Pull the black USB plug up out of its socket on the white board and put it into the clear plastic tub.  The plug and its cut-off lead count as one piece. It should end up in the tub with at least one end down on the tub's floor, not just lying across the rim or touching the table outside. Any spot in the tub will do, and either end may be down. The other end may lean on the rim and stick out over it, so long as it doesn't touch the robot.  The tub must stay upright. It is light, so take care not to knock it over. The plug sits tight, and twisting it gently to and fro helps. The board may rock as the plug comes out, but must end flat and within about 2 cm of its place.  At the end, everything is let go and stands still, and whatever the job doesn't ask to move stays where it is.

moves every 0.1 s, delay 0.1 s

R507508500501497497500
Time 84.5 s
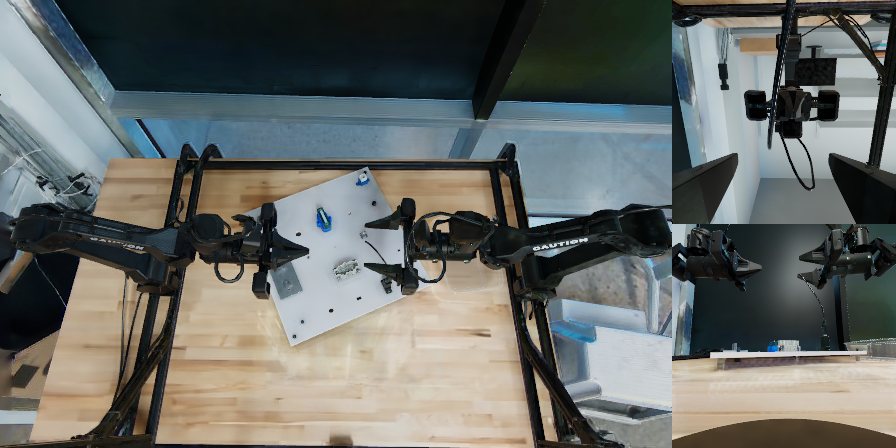C565 R511689326400504505495500400080

R515517500501494495500
R526532501502490491500
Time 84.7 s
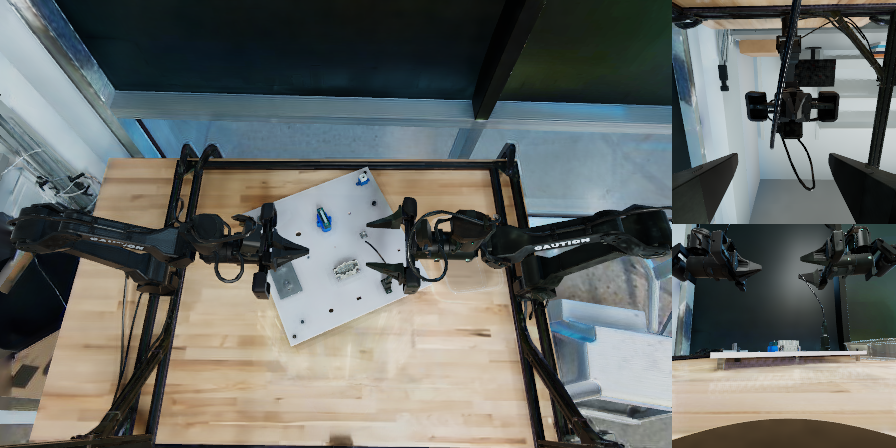C565 R514692327400507502498500400080

R534542502503487488500
R539551503503484485500
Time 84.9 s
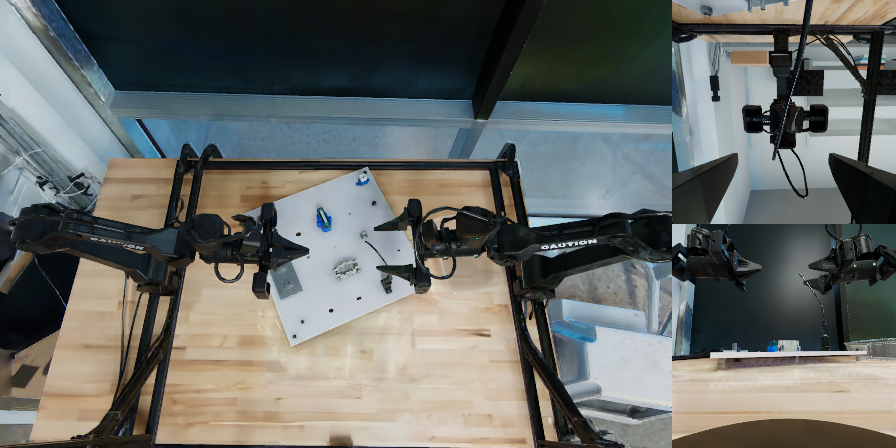C565 R521699327401515493507501400080

R540555504503483484500
R535555503503483485500
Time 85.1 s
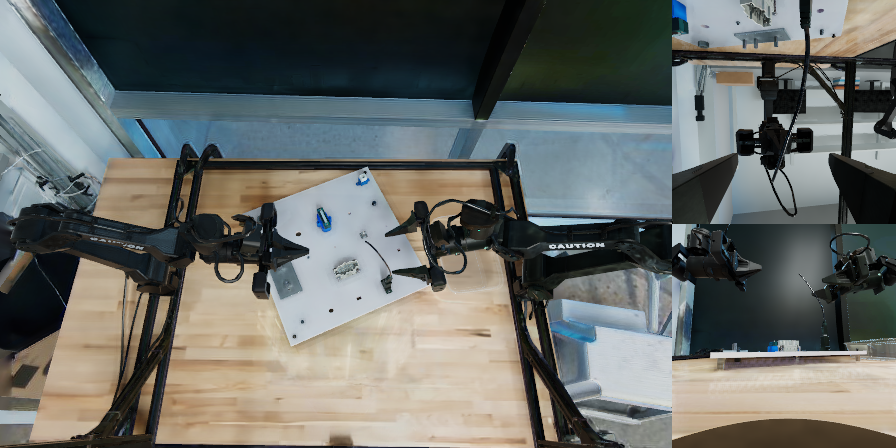C565 R527707328404523485516501401080

R530553502503484487500
R520545500502487489500
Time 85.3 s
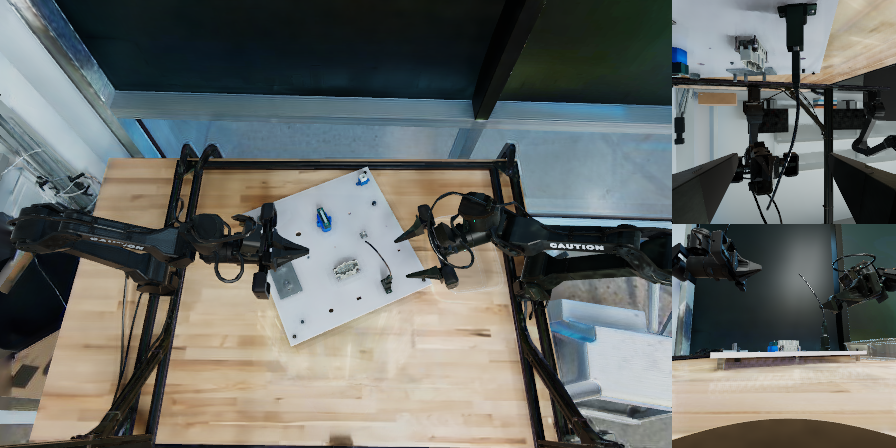C565 R536720328410534472530500404080

R512538498502490491500
R503524497501494494500
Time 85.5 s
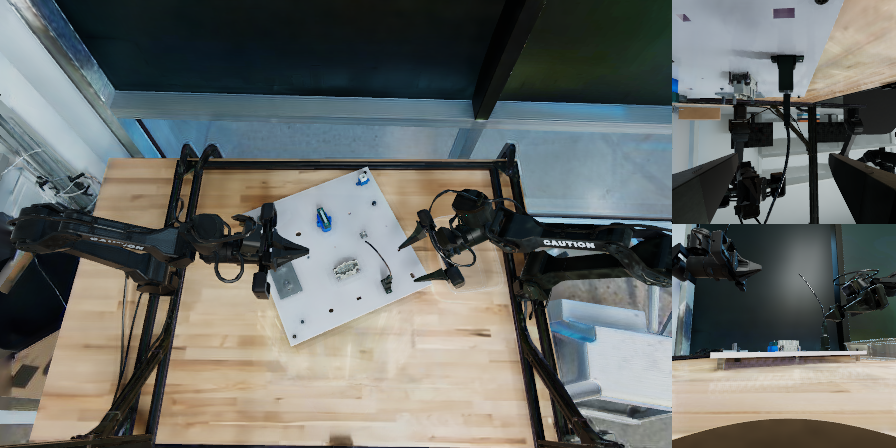C565 R538726328414539467535499406080

R500515497501496497500
R499506498
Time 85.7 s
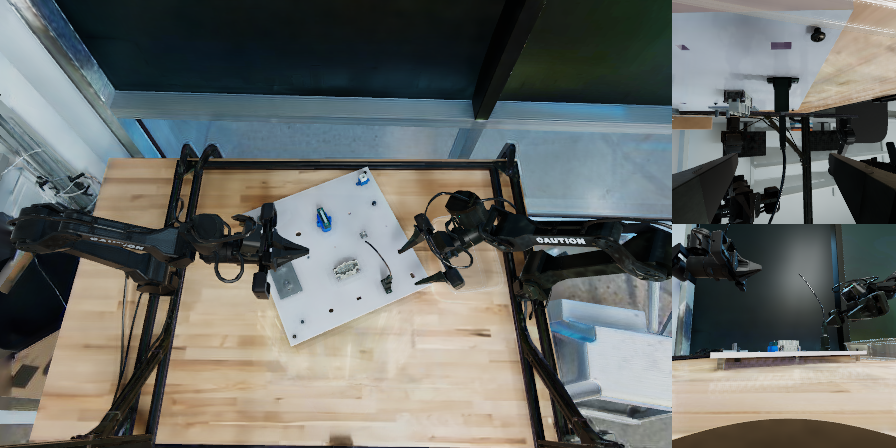C565 R539731327417543464539498408080

R500502500
hold
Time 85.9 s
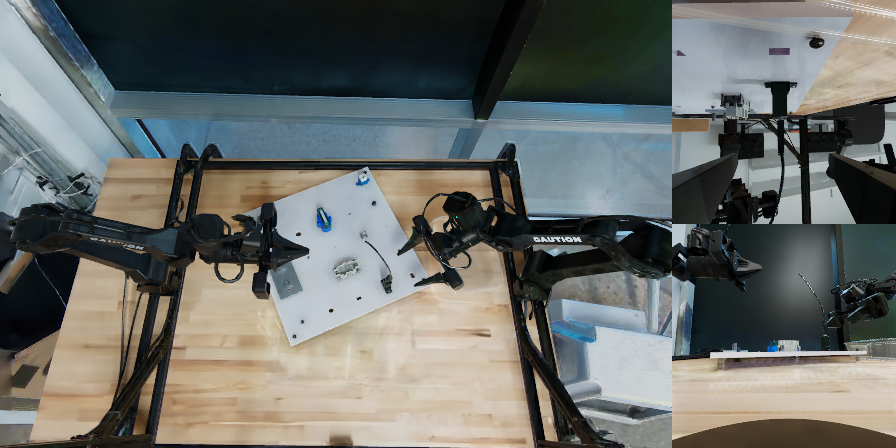C565 R538732327417543464540499408080

hold
R491506497500500499476
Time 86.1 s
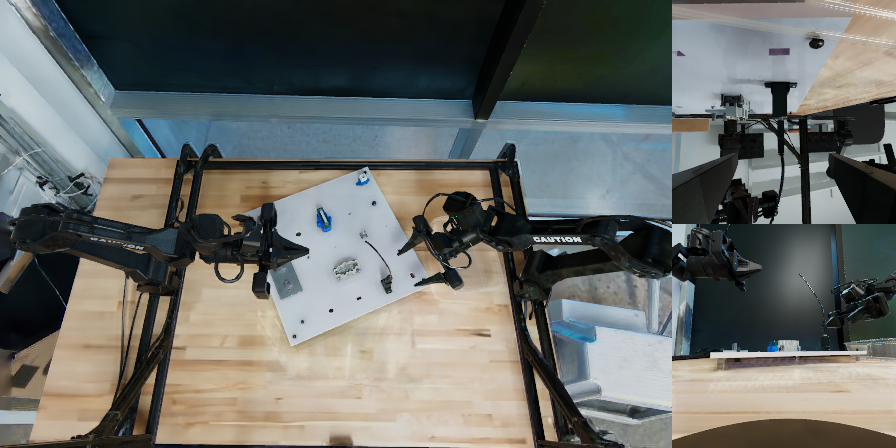C565 R539732327417543464540499408080

R483511495500500500476
R482511495500501500485
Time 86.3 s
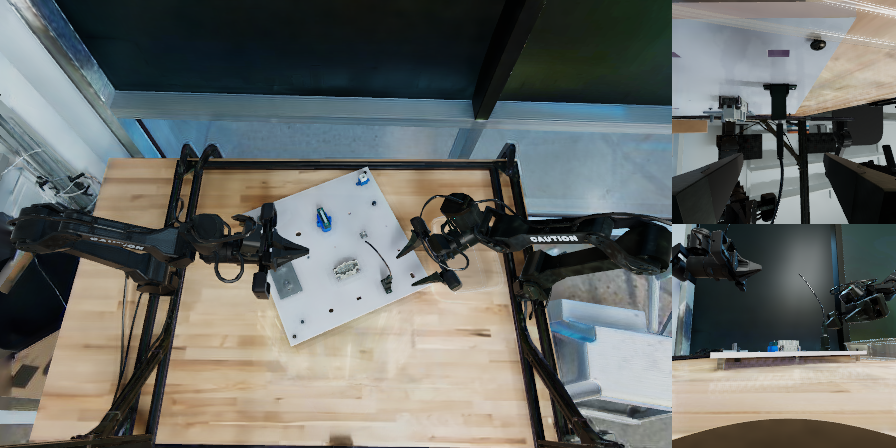C565 R535734326418543463540499408058

R486509497
R489507497
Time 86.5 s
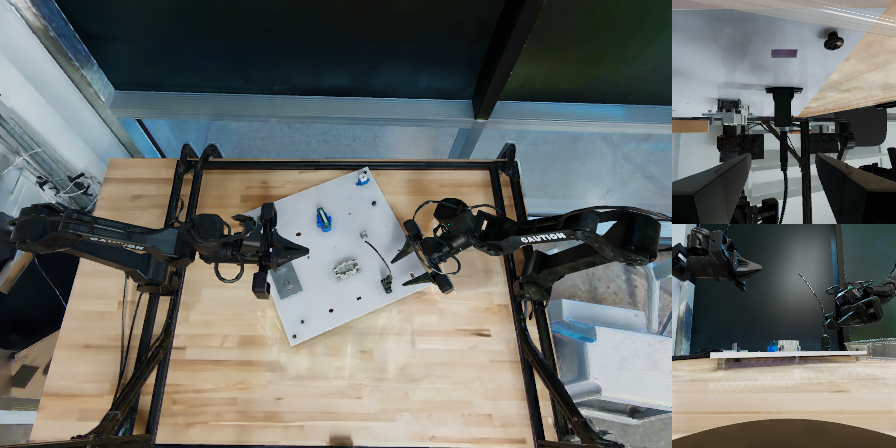C565 R532736325418544464539499408057

R494504498
R495503498500500500484
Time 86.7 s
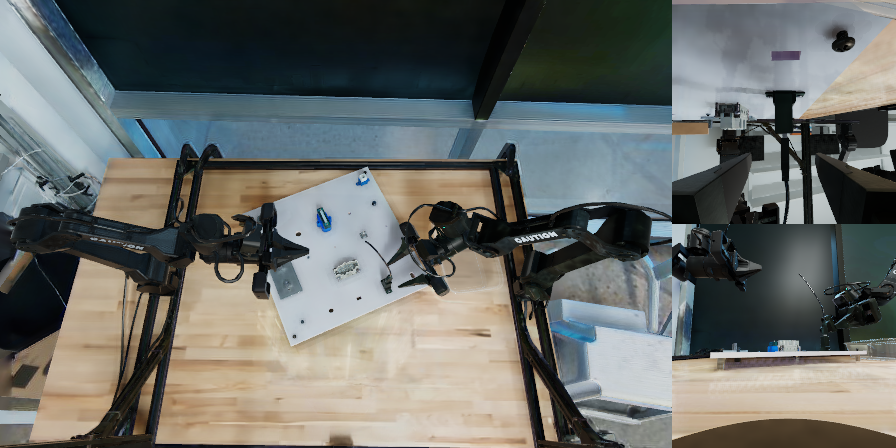C565 R531737325417543464539499408056

R495503498500500500484
R494503498500500500490
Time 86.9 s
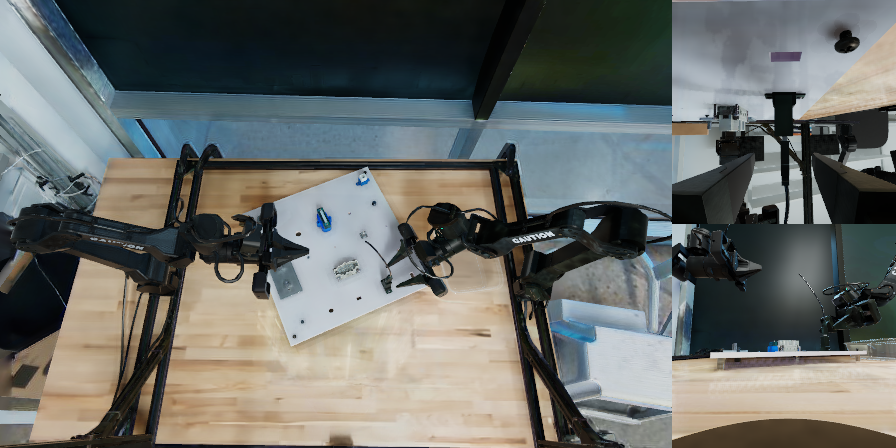C565 R530737325417544464539499408042

R495503498
R495502498
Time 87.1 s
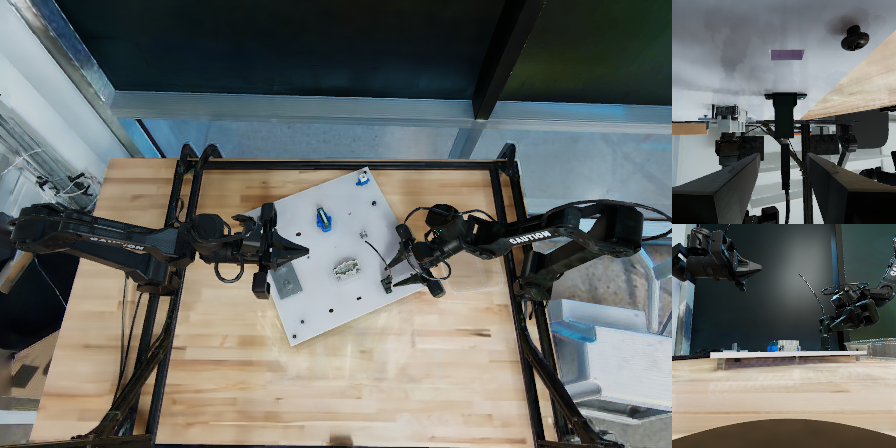C565 R529738324417544464540499408041

R496502499
R497502499500501500487
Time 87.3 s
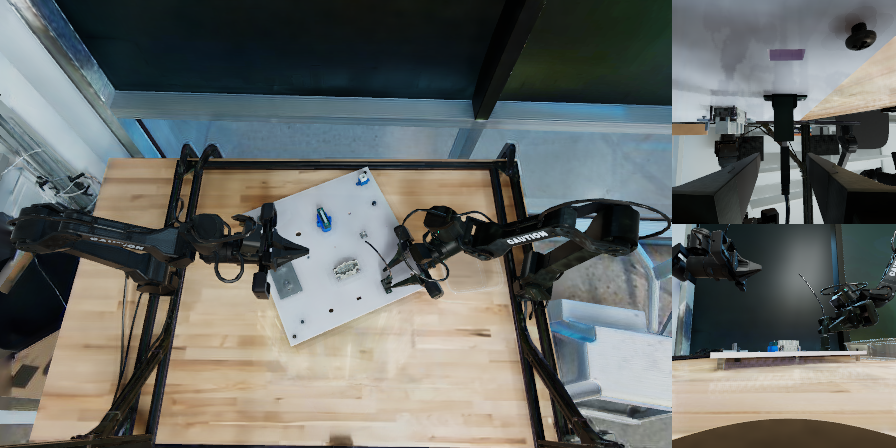C565 R528738324417544464540499408041

R497502499499501500487
R499502500499500500465
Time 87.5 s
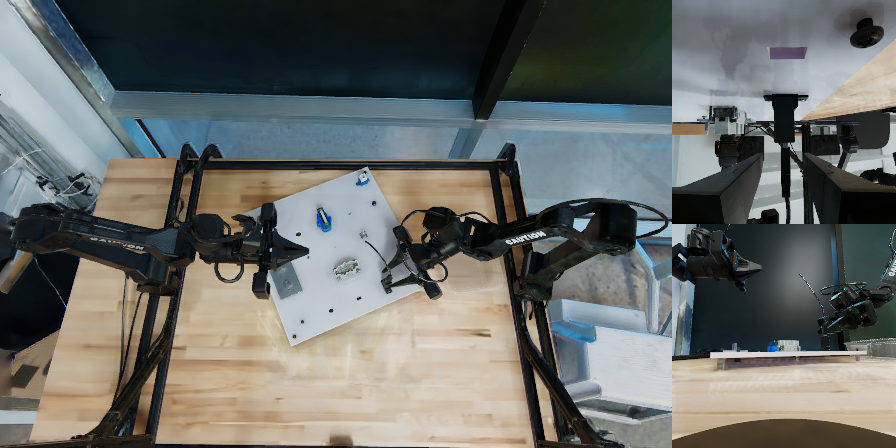C565 R527738323417543464539499408029

R500501500500500500471
R500501500500500500484
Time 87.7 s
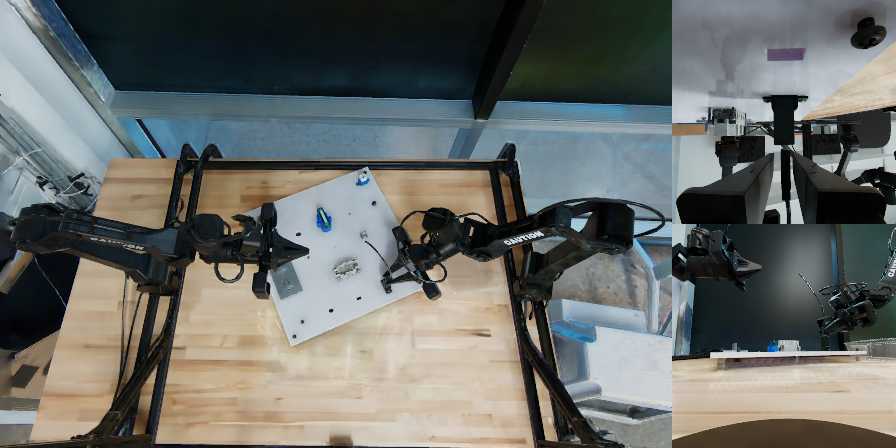C565 R527739323417543464539498408008

R500500500500500500493
R500500500500500499493
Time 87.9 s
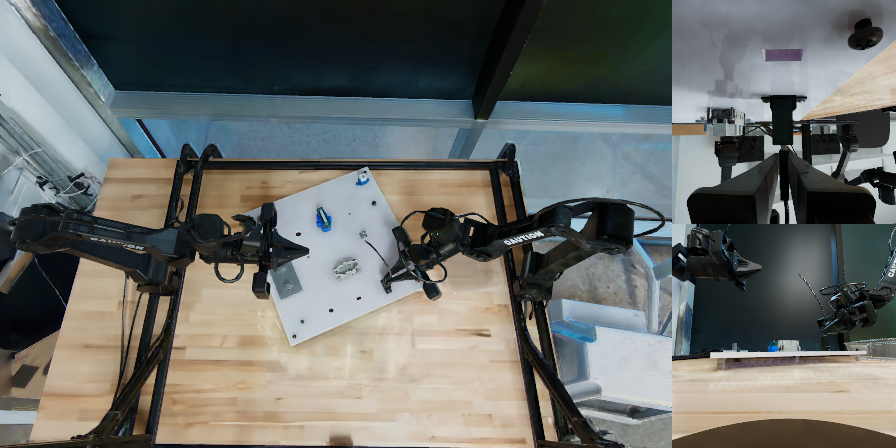C565 R527739323417543464539498408007

R500500501500500499493
hold
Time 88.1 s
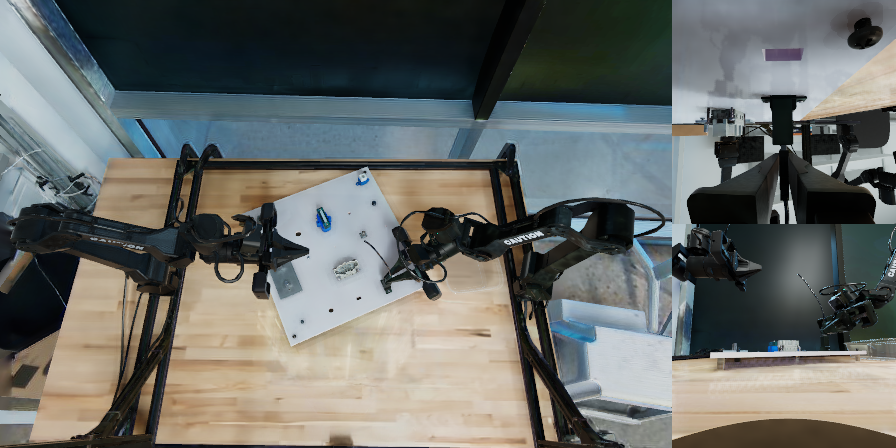C565 R527739323418544464539498408007

hold
hold
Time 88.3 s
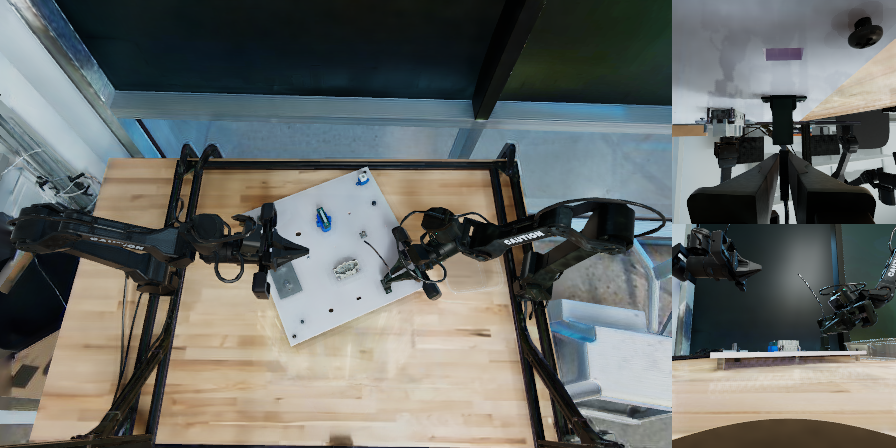C565 R527739323418544464539498408007

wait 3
R499498499500497500494
R499495499500494500494
R499494500500499501494
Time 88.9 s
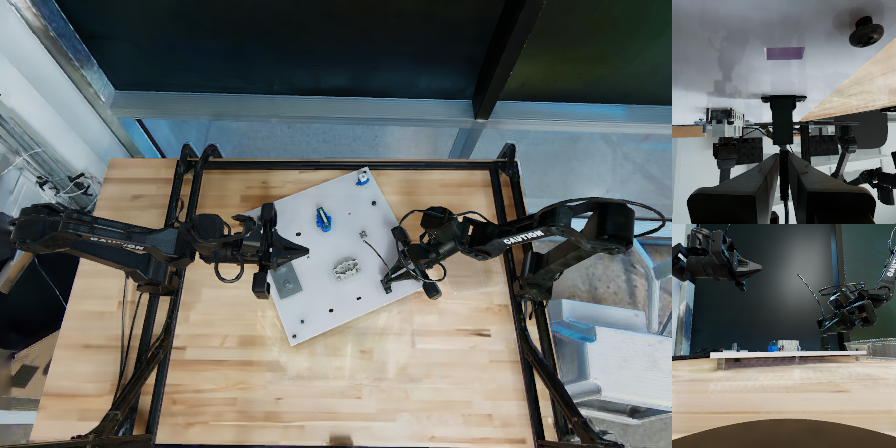C565 R527739323419545461542498409007

R499495500500505501494
R499495499500507501494
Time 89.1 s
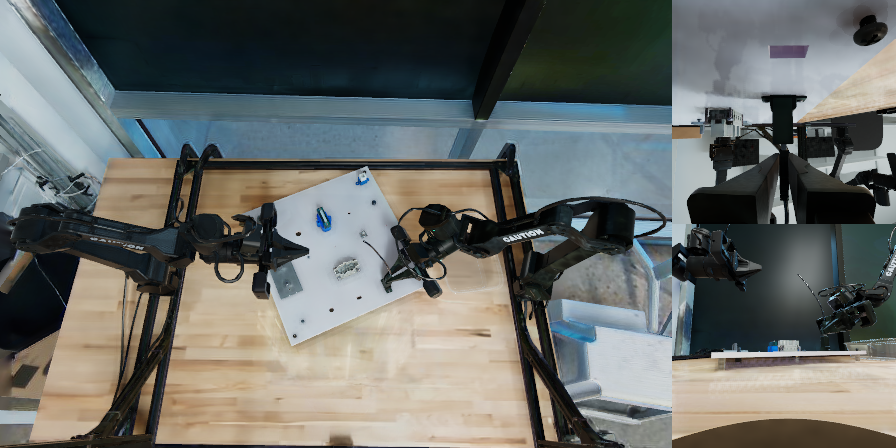C565 R527739324418545464539498408007

R498494500500507501494
R499494499500501501494
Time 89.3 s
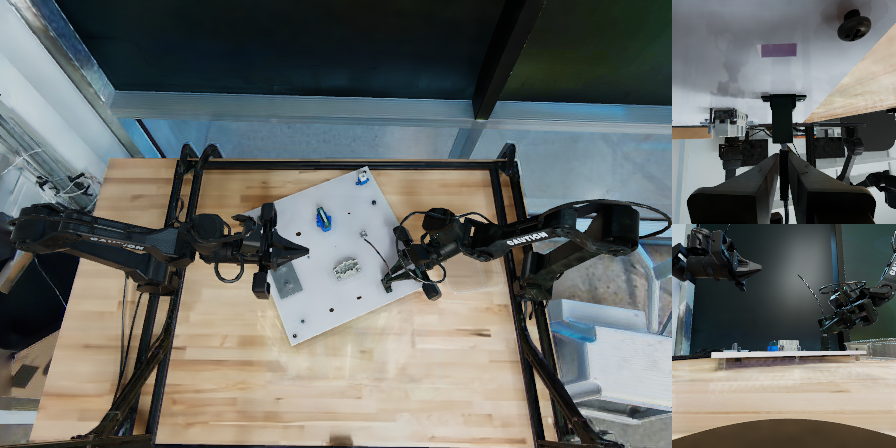C565 R527738324417545468535498406007

R499494499500495501494
R499494499500493501494
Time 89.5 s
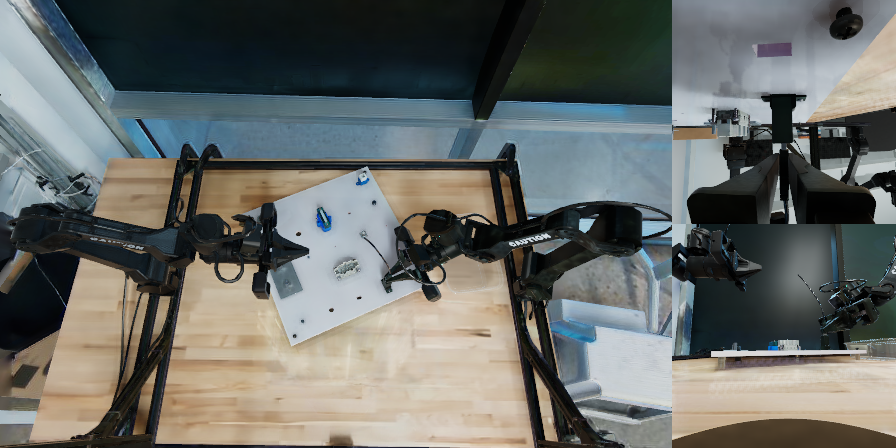C565 R527738324417546467536497407007

R499494499500494501494
R498494500500498502494
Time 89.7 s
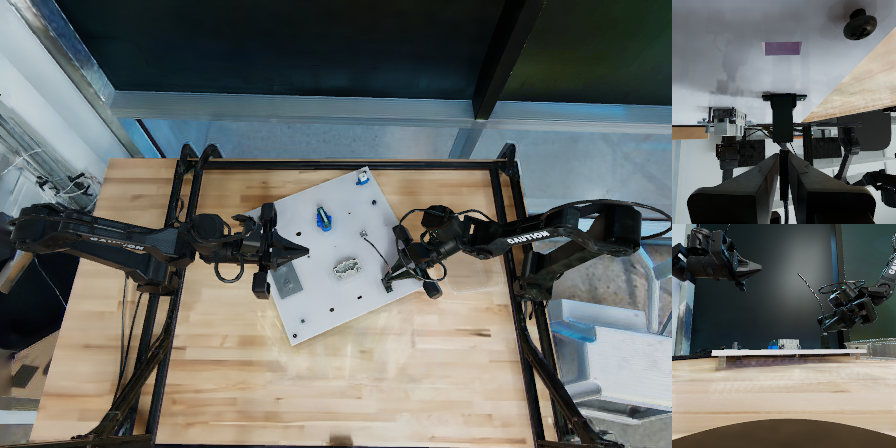C565 R527737324419546463540498408007

R499495499500502501494
R499494499
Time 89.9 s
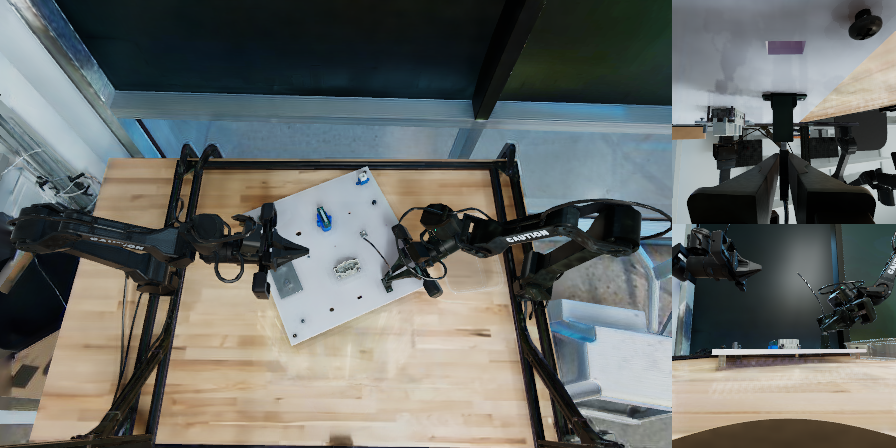C565 R527737324418546464539498408007

R498494499
R498492499
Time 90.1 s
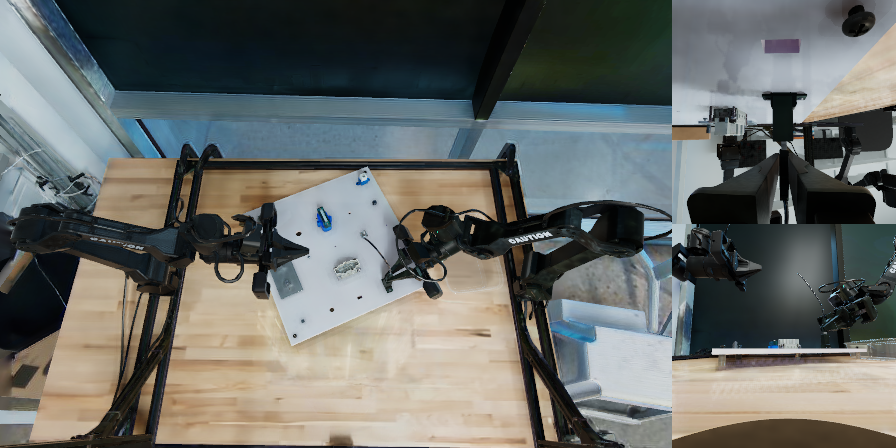C565 R527737324418546465538497408007

R498489499
R498490500
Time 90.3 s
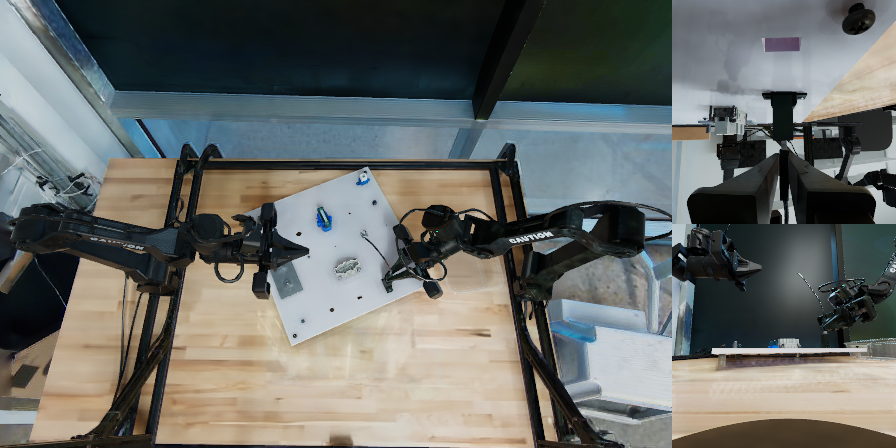C565 R527736324418546465538497408007

R499494500
R499495499
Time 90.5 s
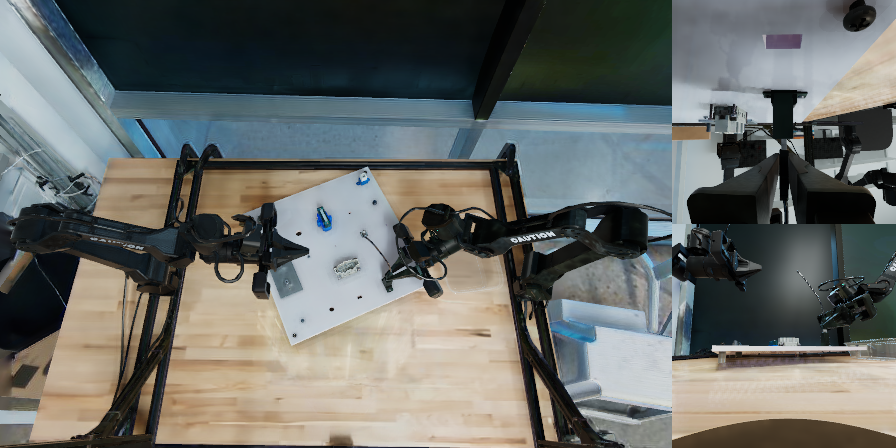C565 R527735324418546465538497408007

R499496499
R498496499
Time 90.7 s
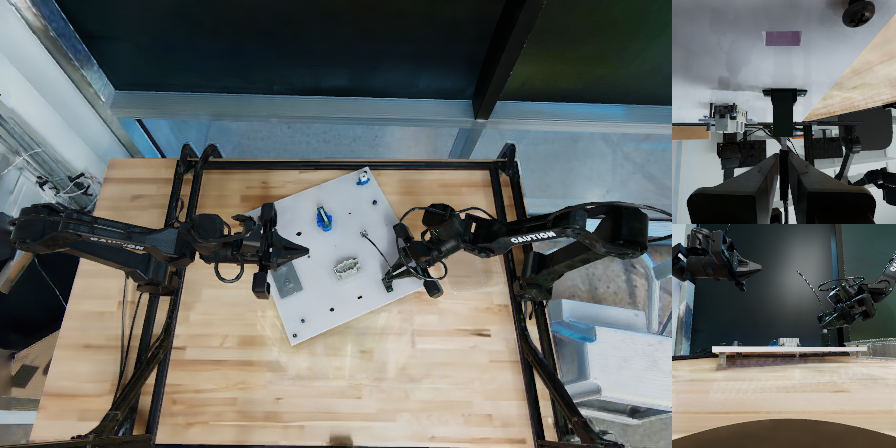C565 R527734324418545465538498408008

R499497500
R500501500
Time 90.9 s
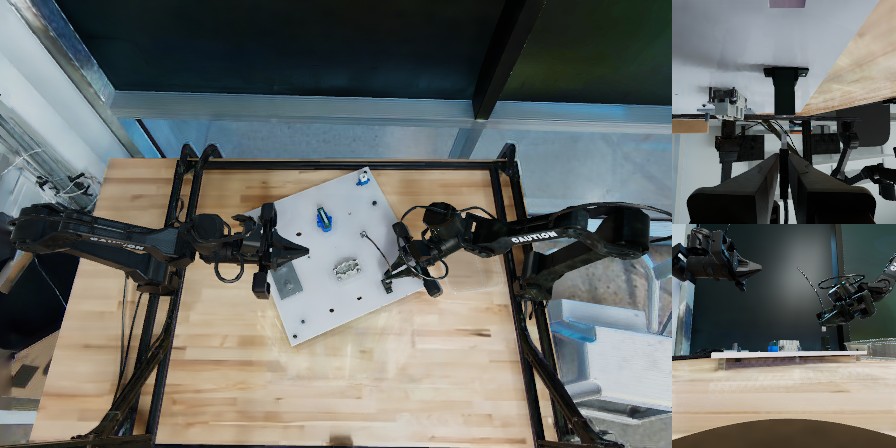C565 R527733324417544464539499408008

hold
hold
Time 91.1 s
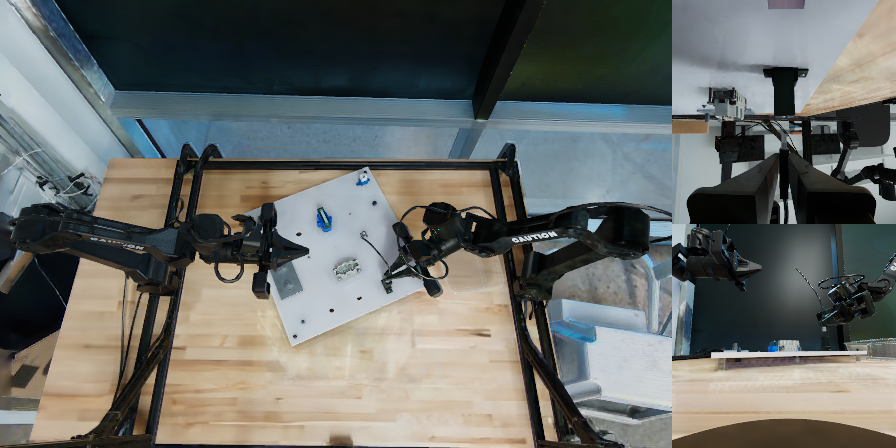C565 R527733324417544464539499408008

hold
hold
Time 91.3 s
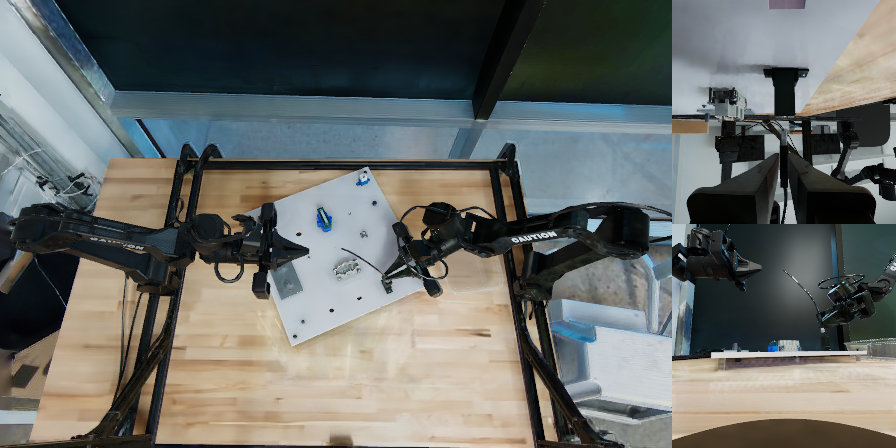C565 R527733324417544464539499408000

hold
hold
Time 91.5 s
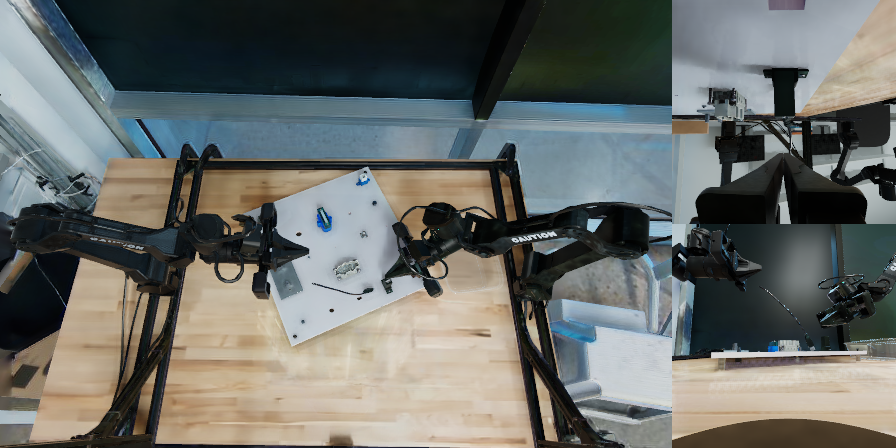C565 R527733324418544464539499408000

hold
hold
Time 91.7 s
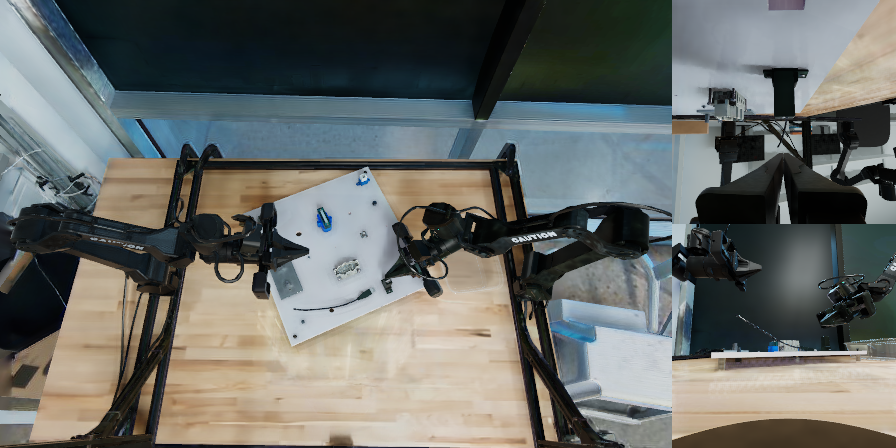C565 R527733323418544464539499408000

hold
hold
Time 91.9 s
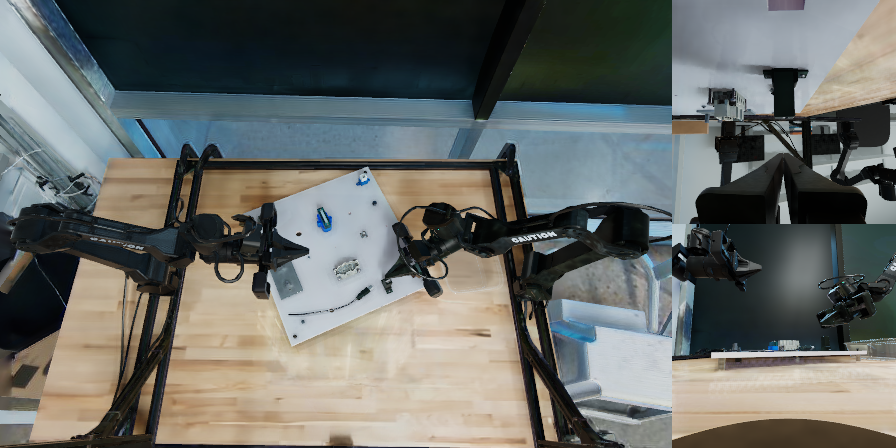C565 R527733323418544464539499408000

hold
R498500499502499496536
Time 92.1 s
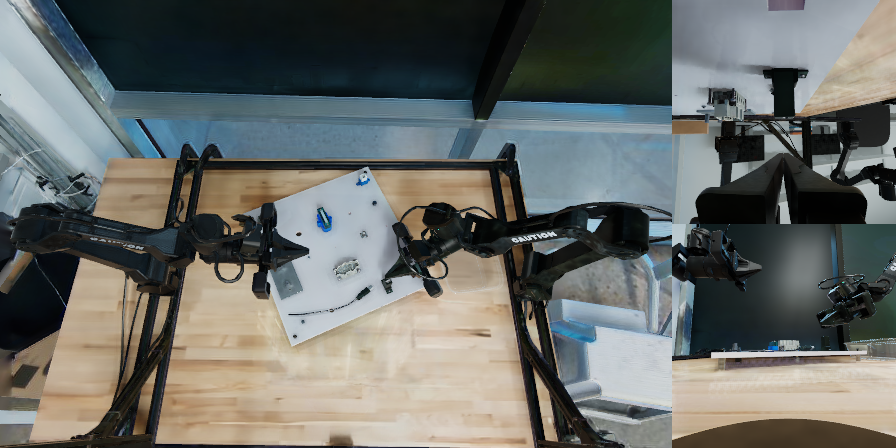C565 R527733324418544464539499408000

R495501497505498490536
R490500496509496484527
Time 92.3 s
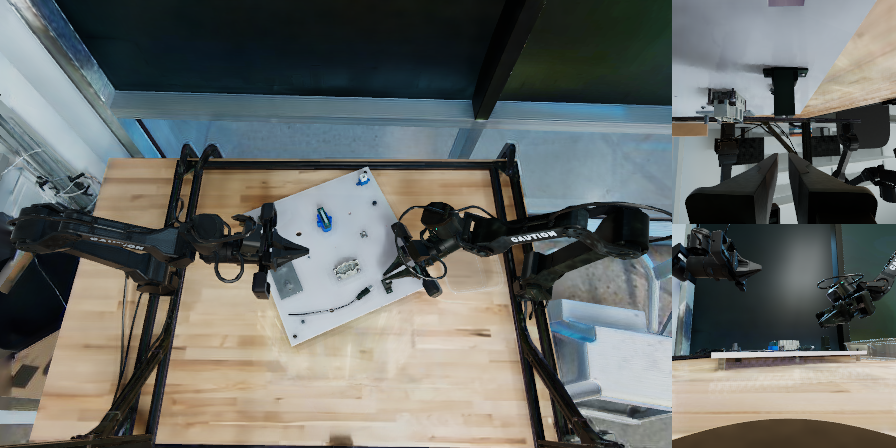C565 R526734323421550464540498409028

R487502496511496480508
R486505495512495477500
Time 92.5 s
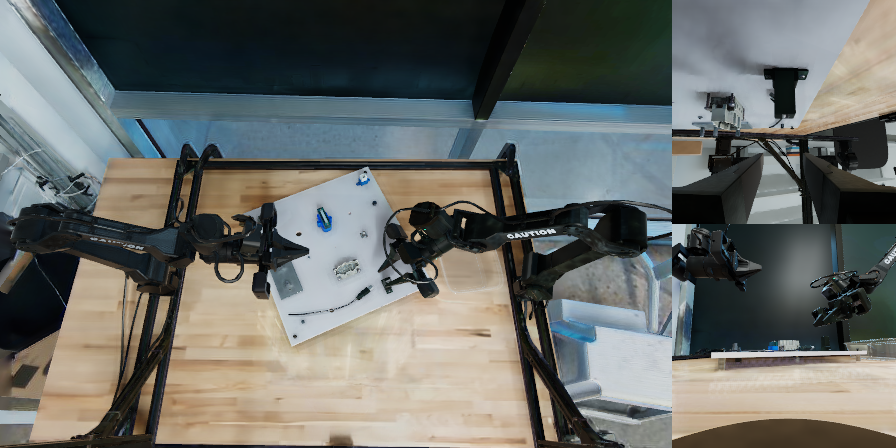C565 R523734322430563466543499410036

R486507495513495476500
R487510495514495475500
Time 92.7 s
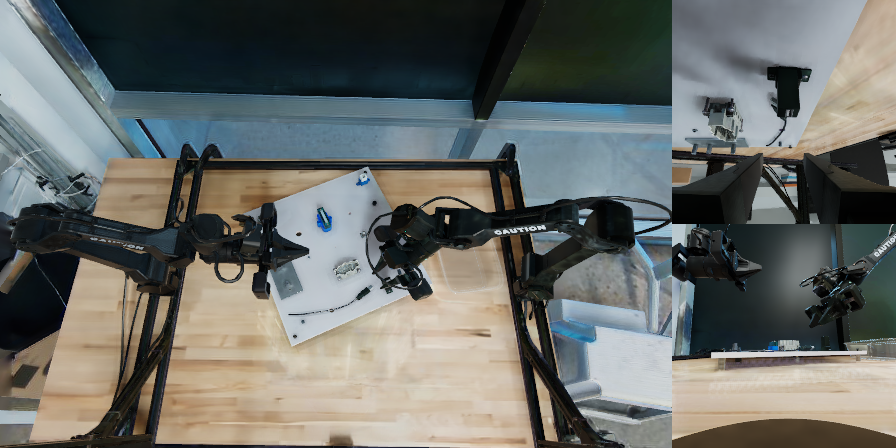C565 R520736321444577469546499411036

R489512496514495476500
R492515497515495476500
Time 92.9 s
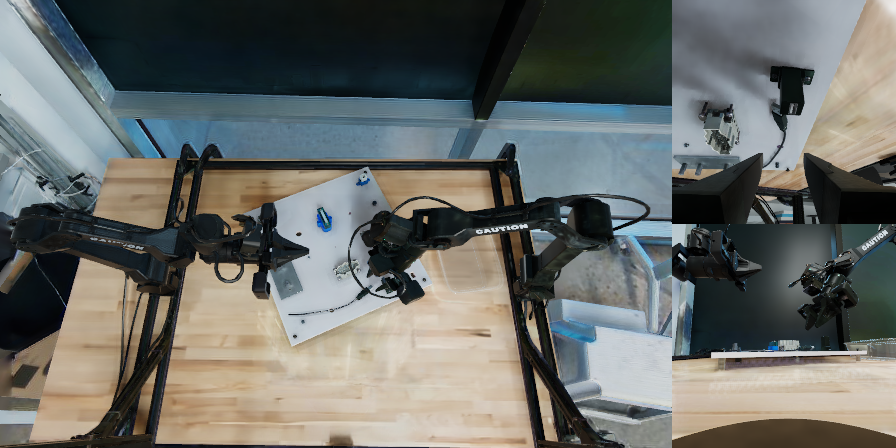C565 R518738320459588476550499413036

R493517499515494476500
R495518499516494477500
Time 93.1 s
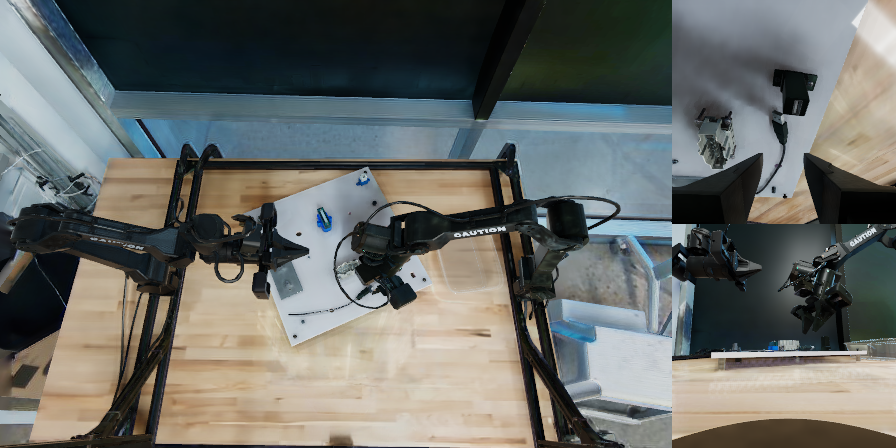C565 R517742320476596484553499415036

R497518500516495477500
R499516500514496480500
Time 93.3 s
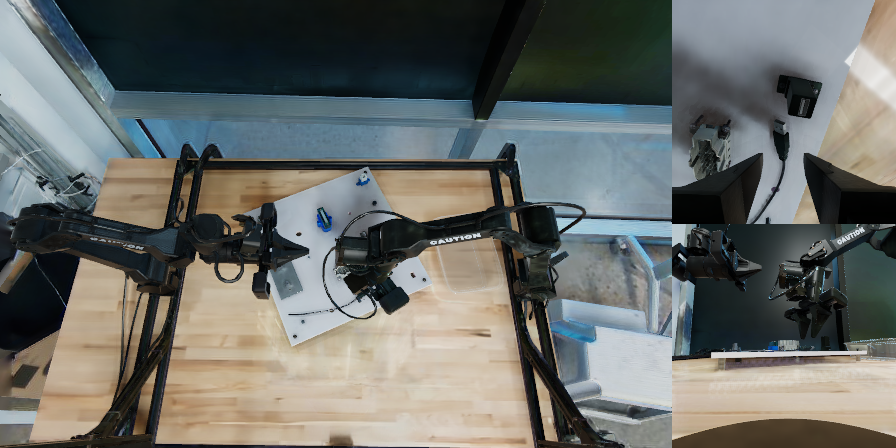C565 R516746320492599494557499418036

R500515501512496483500
R499513501508497489500
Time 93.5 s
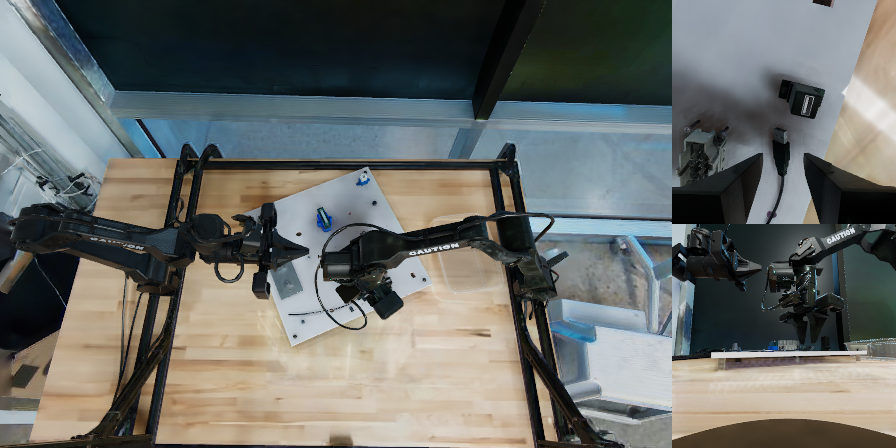C565 R517749320505600502559499419036

R499510500505498494500
R499508500503500498500
